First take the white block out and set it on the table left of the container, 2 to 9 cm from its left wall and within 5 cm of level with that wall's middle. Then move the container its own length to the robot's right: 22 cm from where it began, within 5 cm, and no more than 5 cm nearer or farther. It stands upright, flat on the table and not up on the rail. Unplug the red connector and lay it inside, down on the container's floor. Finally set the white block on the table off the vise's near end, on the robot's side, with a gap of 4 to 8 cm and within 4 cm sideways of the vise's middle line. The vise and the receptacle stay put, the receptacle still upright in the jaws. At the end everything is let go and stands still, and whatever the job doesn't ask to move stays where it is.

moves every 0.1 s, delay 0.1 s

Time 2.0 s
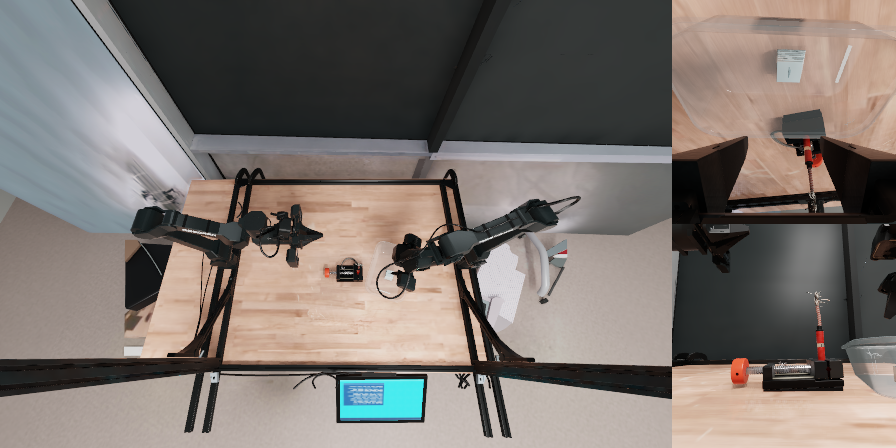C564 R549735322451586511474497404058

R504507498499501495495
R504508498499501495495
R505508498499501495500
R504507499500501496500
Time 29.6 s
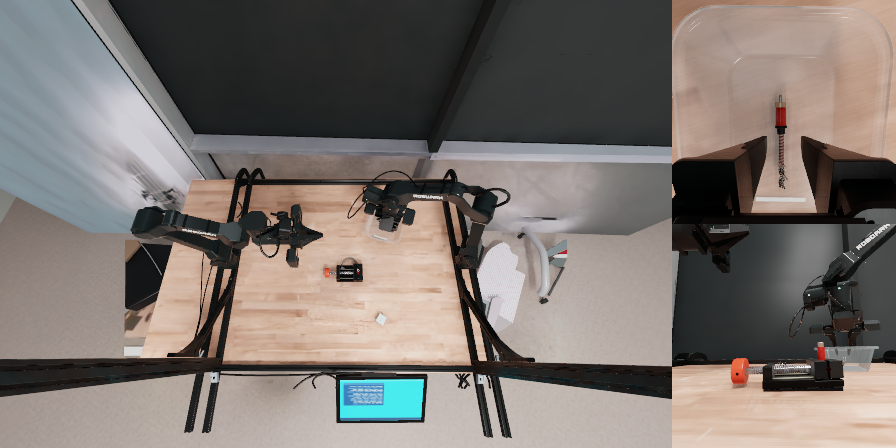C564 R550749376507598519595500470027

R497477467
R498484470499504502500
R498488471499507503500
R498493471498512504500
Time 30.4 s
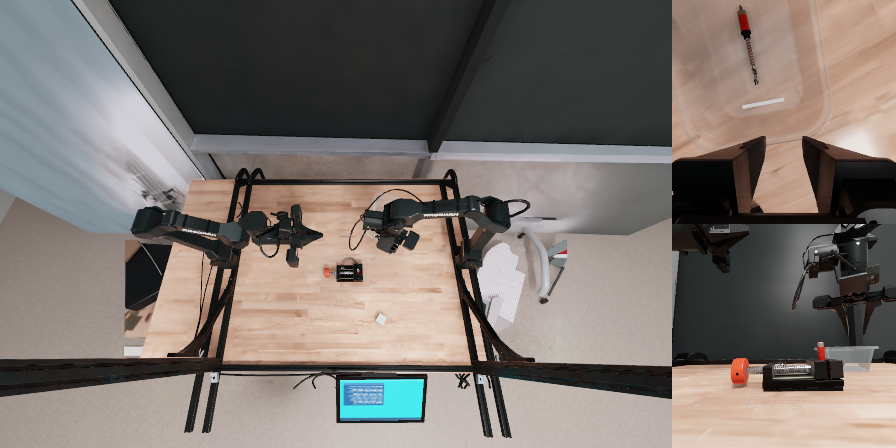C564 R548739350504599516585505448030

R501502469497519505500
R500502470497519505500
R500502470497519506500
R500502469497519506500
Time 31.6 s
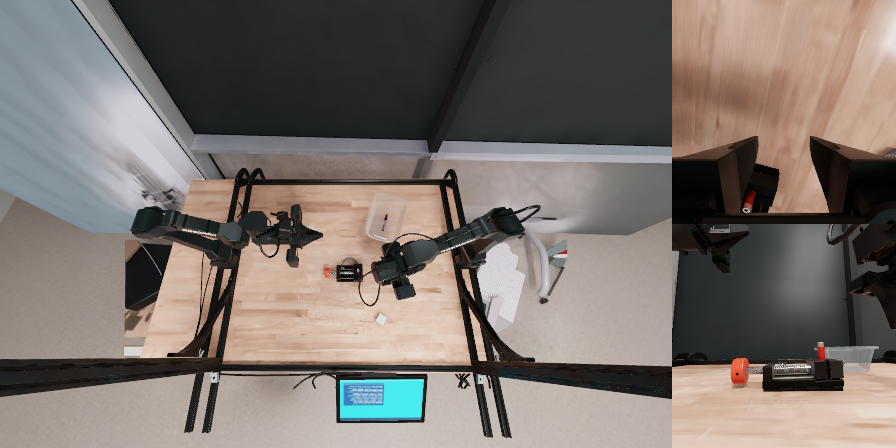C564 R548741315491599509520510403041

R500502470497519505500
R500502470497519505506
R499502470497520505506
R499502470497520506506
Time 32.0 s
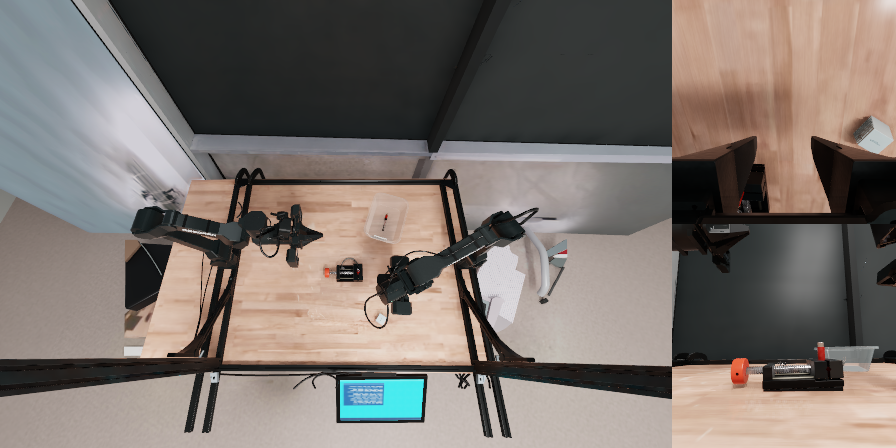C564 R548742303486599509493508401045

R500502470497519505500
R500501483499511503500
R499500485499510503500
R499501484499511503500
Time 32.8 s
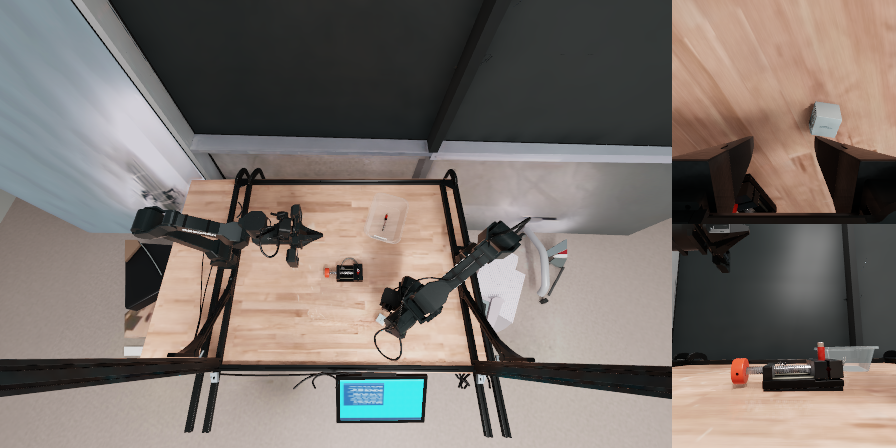C564 R548743288480597511459502409049

R500501491499506501500
R500501493499505501500
R500501494500504501500
R500500494500504501500
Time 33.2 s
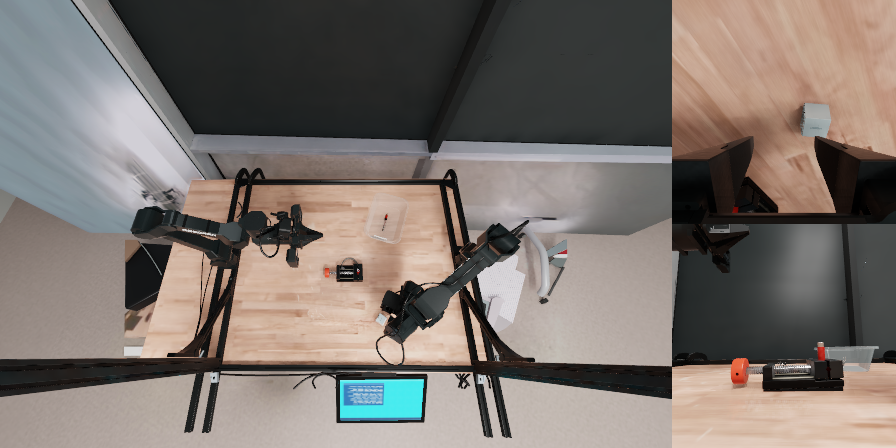C564 R548743285479597512453501412049

R500500494499504501500
R500501494499504501500
R499500496
hold
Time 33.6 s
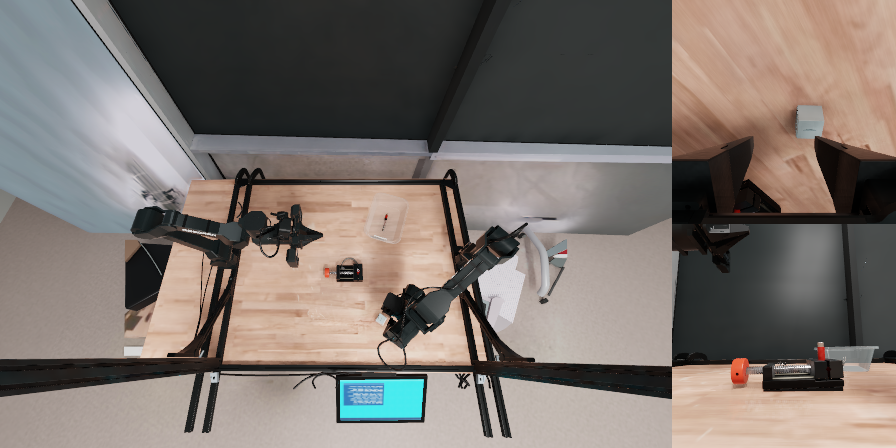C564 R548744282478597513448499415049

hold
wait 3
R491507498
R482513495
R477517495
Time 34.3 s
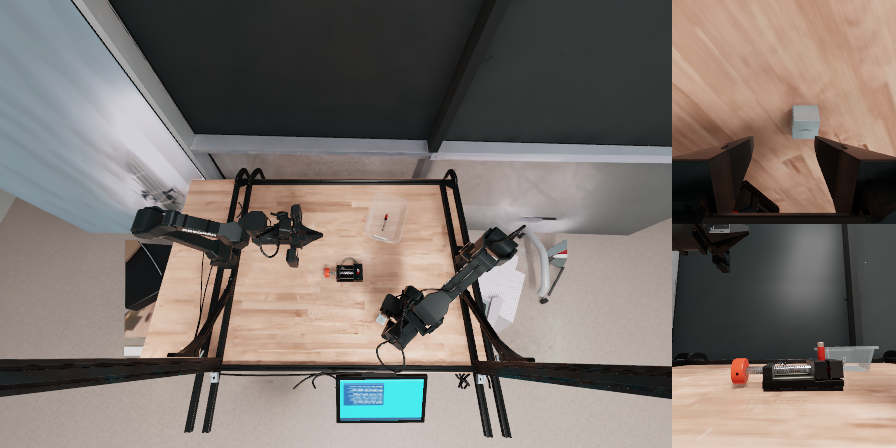C564 R546745282478597513448499415049

R476517494
R484521496
R491525497
R497523499
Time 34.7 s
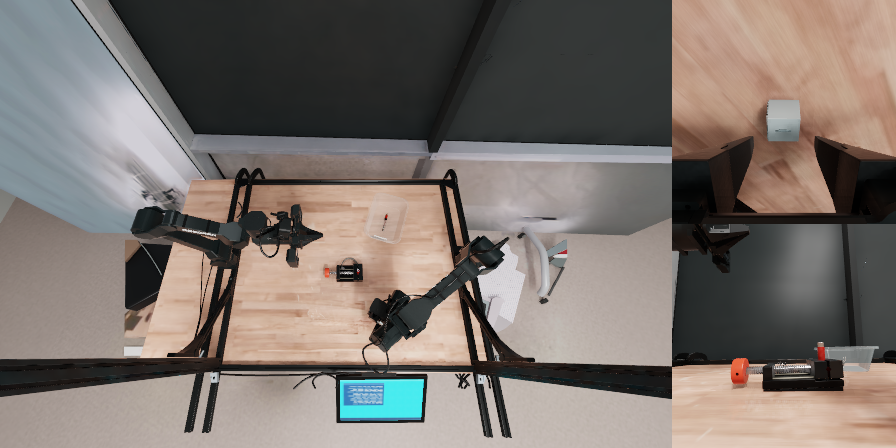C564 R538753280478597513447499415049

R499519500
R500509500500500500460
R500503501500500500460
R500500500500500500462
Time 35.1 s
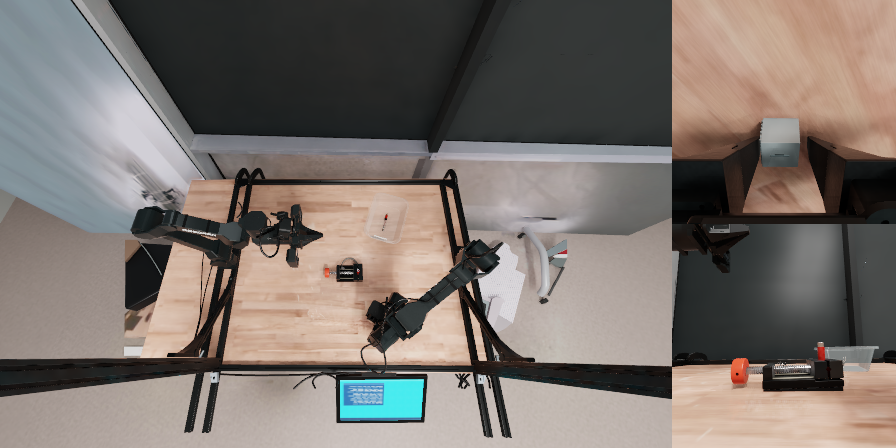C564 R538759280478597513448499415033

R501501500500500500472
R501500500500499500472
R501500501500500500472
R500491506
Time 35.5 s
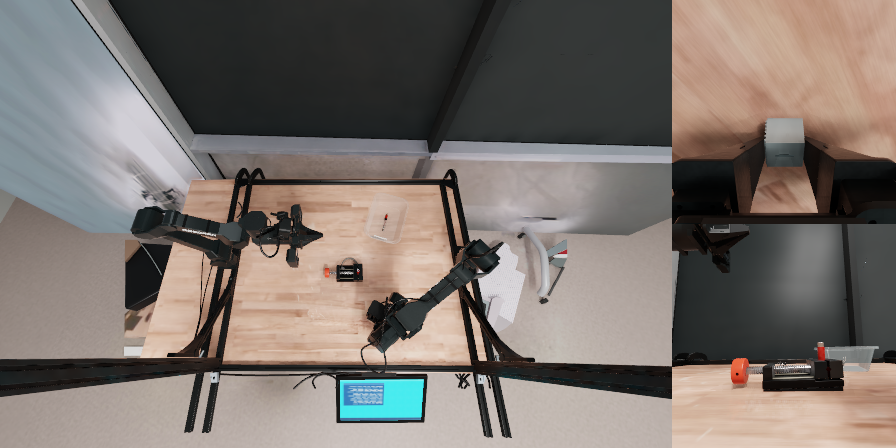C564 R538759280478597513448499415028

R501482511
R502478521
R503478529
R502487519
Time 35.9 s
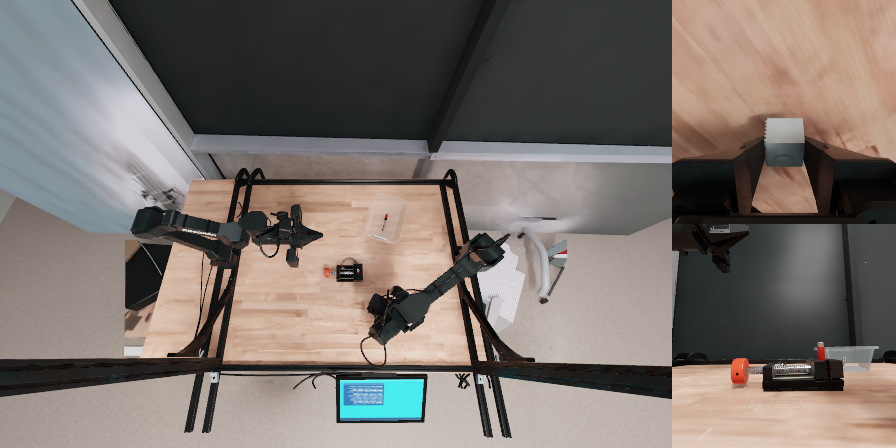C564 R539752285478597513447499415028

R501496506
hold
hold
hold
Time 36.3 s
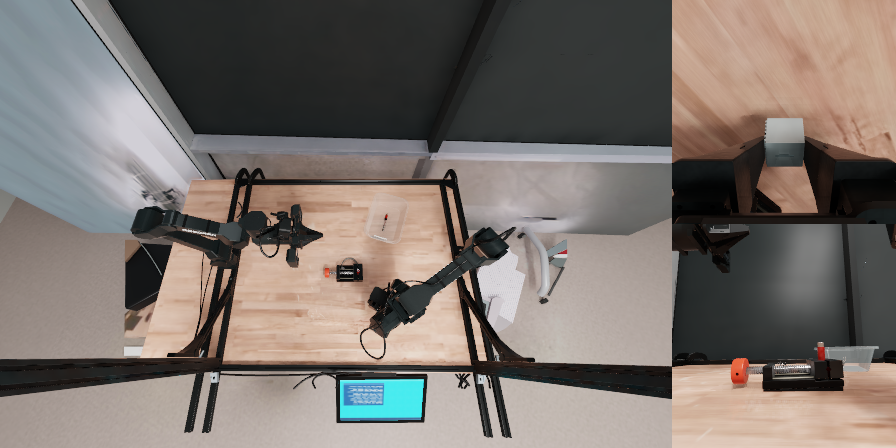C564 R539750289478597513448499415028

R501500511501494500490
R501500522501489500490
R502500528501487500490
R502500529501487501490
R503500528501486501490
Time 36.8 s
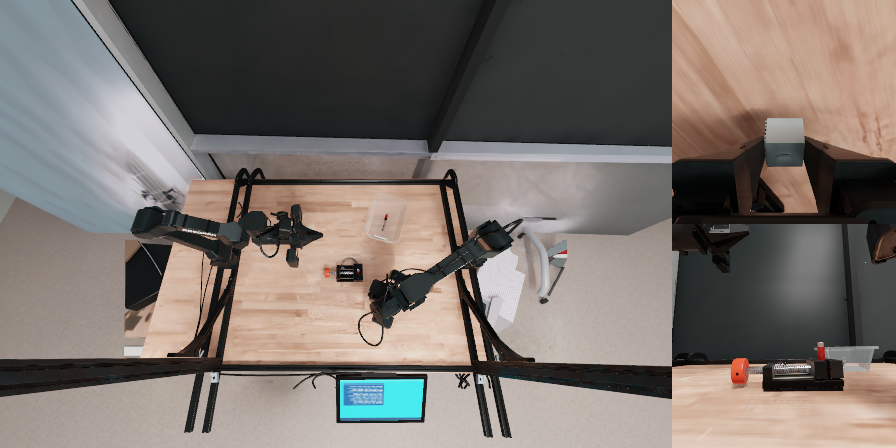C564 R539750297476597510460500408028

R502500529501486500490
R502500528500486500490
R502500528500487500490
R502500528501487501490
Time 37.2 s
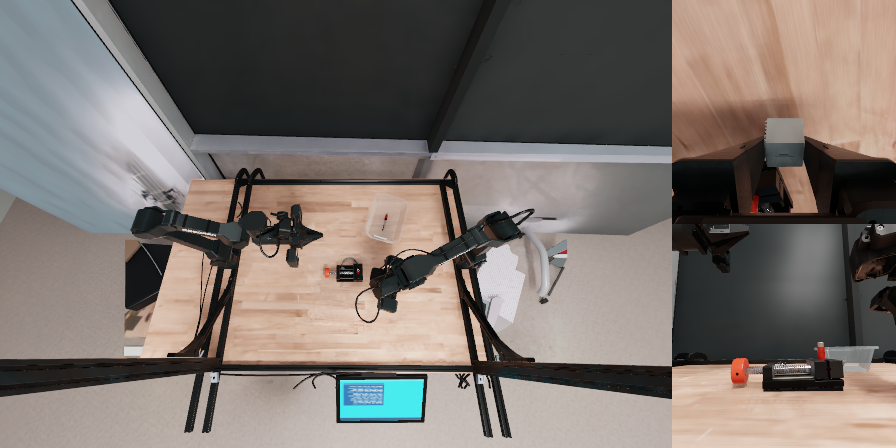C564 R540750308475597505478499402028

R502500528501486501490
R501501517501491500490
R501505513500494500490
R501509512500494500490
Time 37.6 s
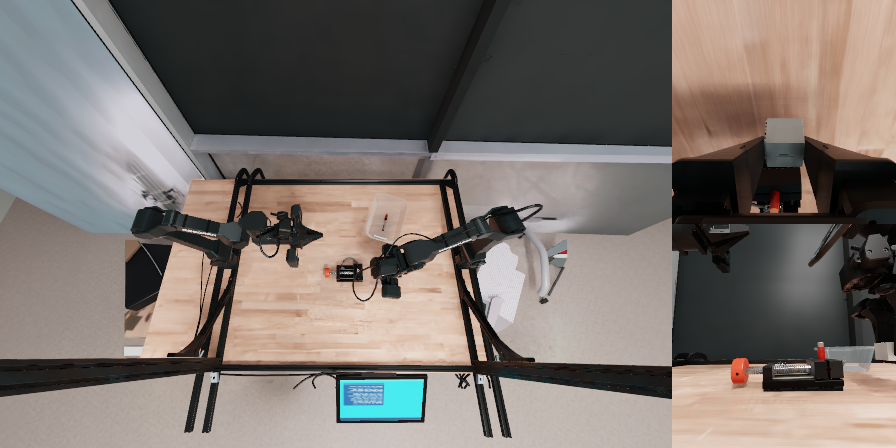C564 R541751317474596502493500400028

R501510515500494500490
R500504508500496500490
R500506504
R500508501500499500490
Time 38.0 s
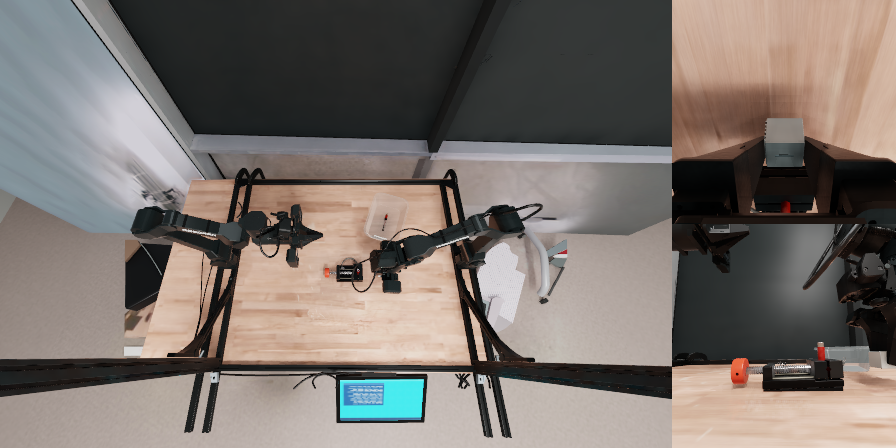C564 R541753321474596499499499400028

R500509501
R500508501
R500507501
R500506501500499500490
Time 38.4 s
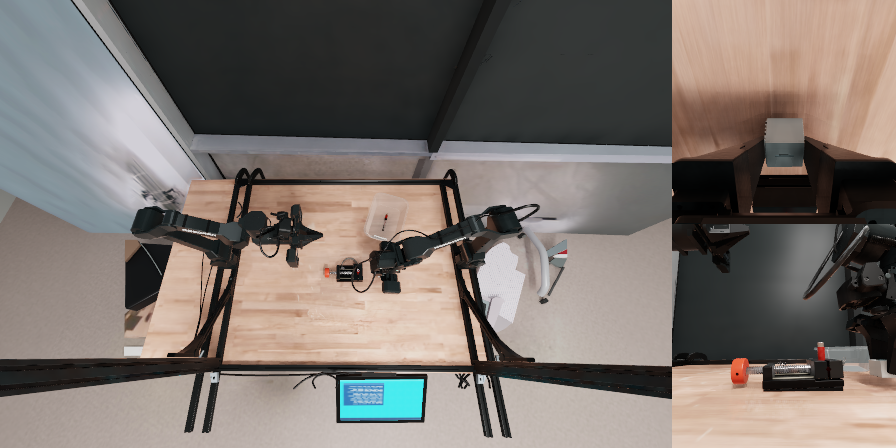C564 R541756321474596499500499400028

R500506501
R501505501
R500503501500499500520
R500501500500499500520
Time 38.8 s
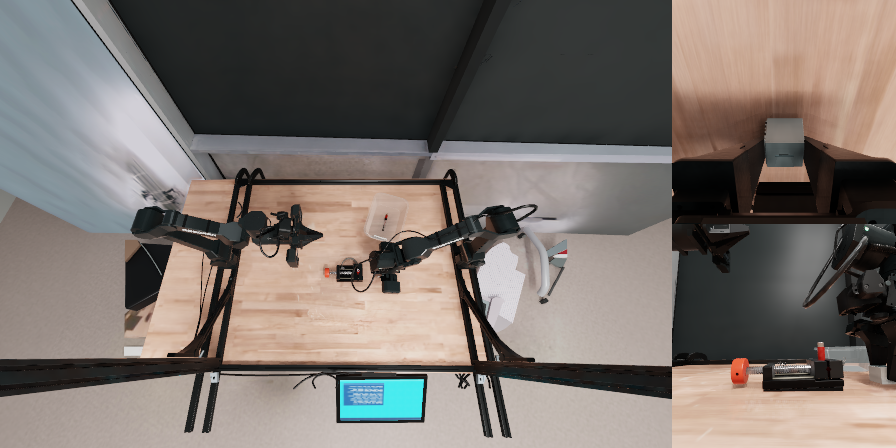C564 R541758322474597499500499400029

R500501500500500500517
hold
hold
hold
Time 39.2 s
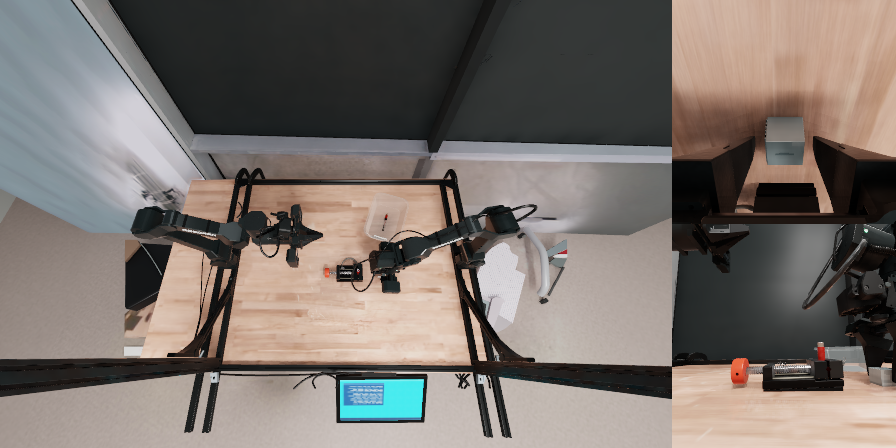C564 R541759322474596499501499400046

R500487500
R501474500
R508461506500500503500
R515455512501500506500
R523456517501500507500
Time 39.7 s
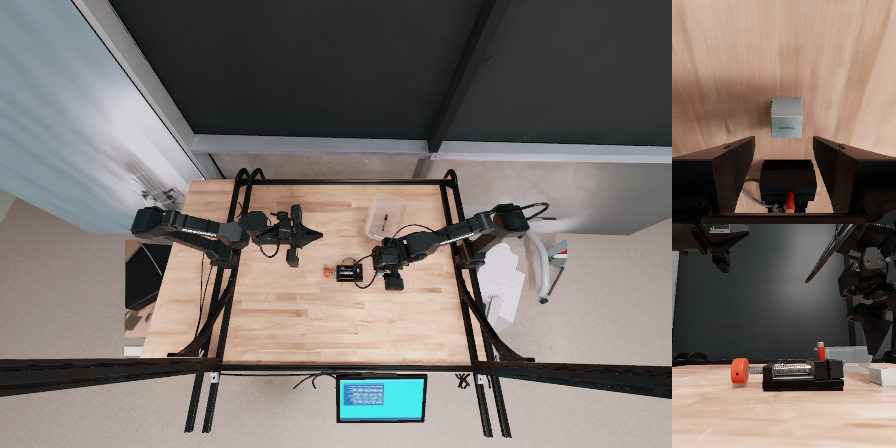C564 R543748323472596499500499400046

R525458519500500508500
R523466517500500507500
R518473513500500506500
R510486506500499503500
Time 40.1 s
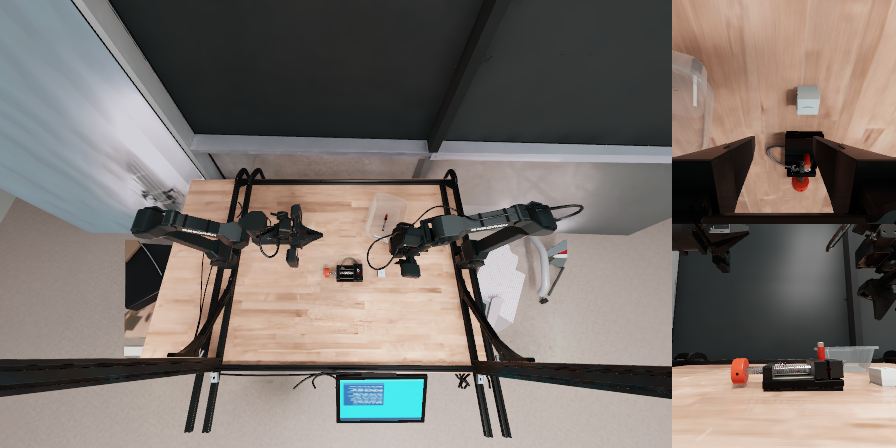C564 R551732330462593500500500400046

R503495502
hold
hold
hold
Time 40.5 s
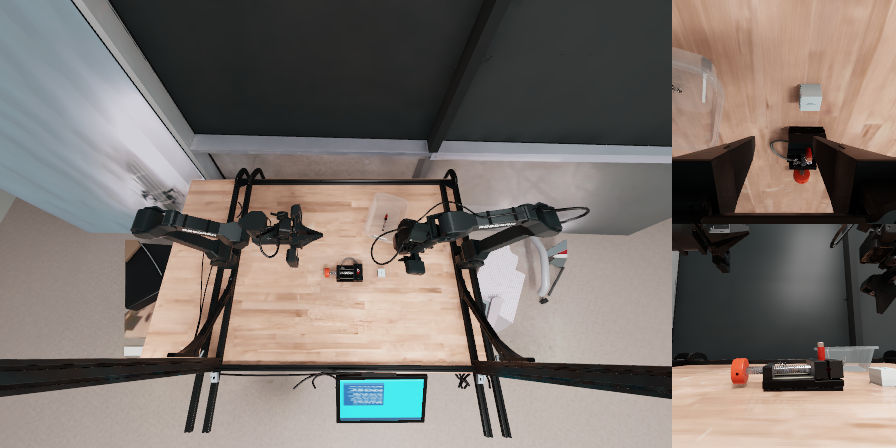C564 R553730331461592499501500400046

hold
hold
hold
hold
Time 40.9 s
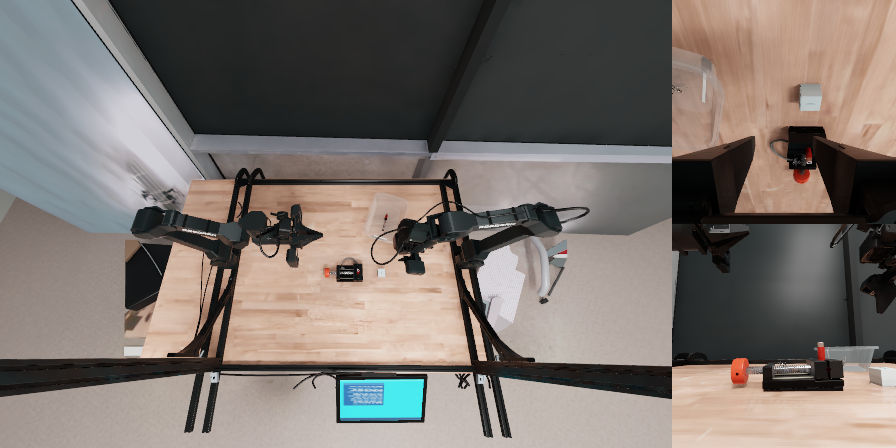C564 R553730331461592499501500400046

hold
hold
hold
hold
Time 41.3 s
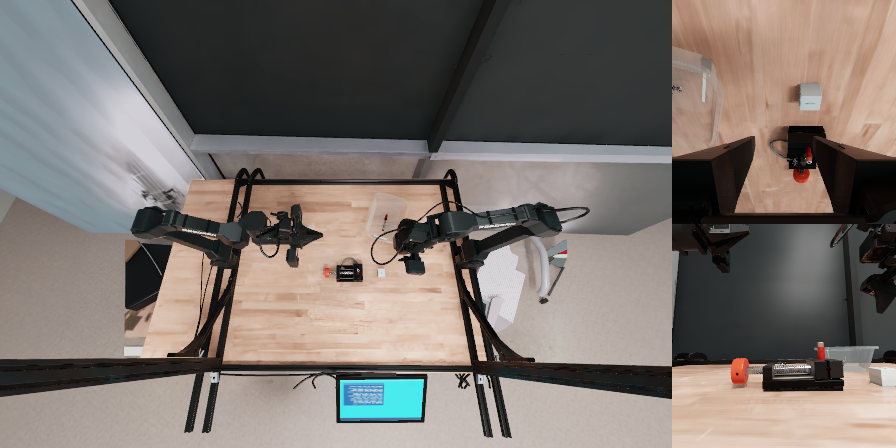C564 R553730331460592499501500400046

hold
hold
hold
hold
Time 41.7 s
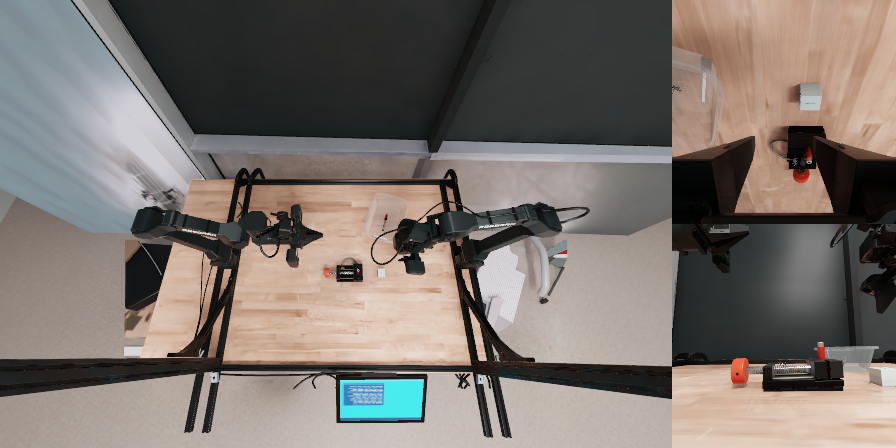C564 R553730331460592499501500400046

done
